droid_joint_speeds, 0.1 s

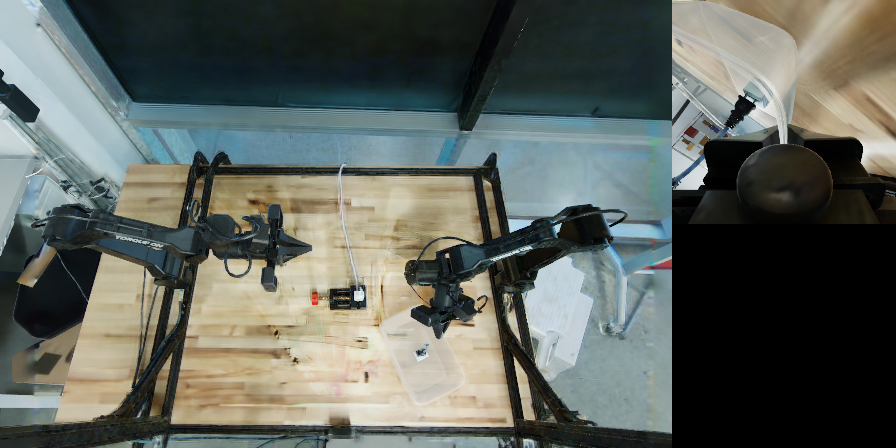R joints 5 84 31 -26 -49 -117, 212 148 51, 6 76 -65, -78 -37 -50, 5. Camera 474 306 1045, 1 -42 -91, -100 -2 0

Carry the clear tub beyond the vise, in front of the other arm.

[0.11, -0.20, 0.10, 0.04, 0.08, 0.43, 1.00]
